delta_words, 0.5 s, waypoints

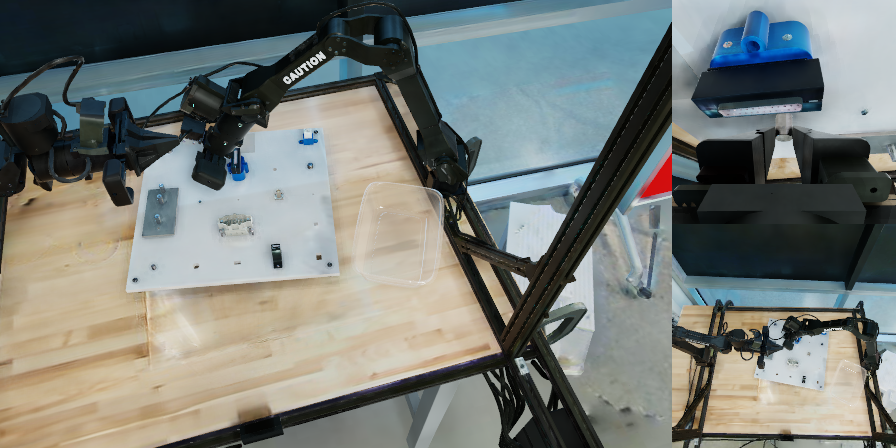R -276 842 765, -58 81 3, -5 0 -100, 16. Camera 892, 0 80 59, 100 0 0

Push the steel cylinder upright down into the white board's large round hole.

R right 1 down 5 tipaway 0 close 16
